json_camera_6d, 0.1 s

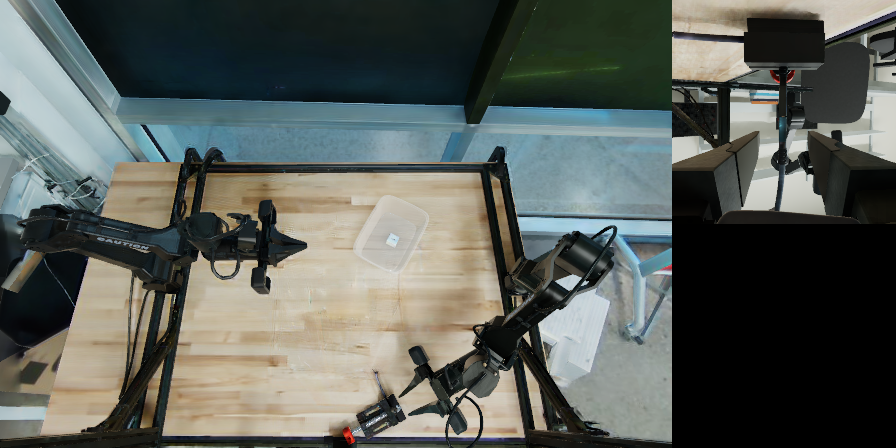R 158 391 871, -82 55 16, 47 80 -36, 35. Camera 1049, -1 -42 -91
{"arm": {"position": [0.158, 0.391, 0.871], "rotation": [0.332, 0.219, 0.918, 0.470, 0.805, -0.362], "gripper": 0.035}}

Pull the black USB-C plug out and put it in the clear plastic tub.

{"arm": {"position": [0.148, 0.397, 0.872], "rotation": [0.332, 0.219, 0.917, 0.470, 0.805, -0.362], "gripper": 0.029}}
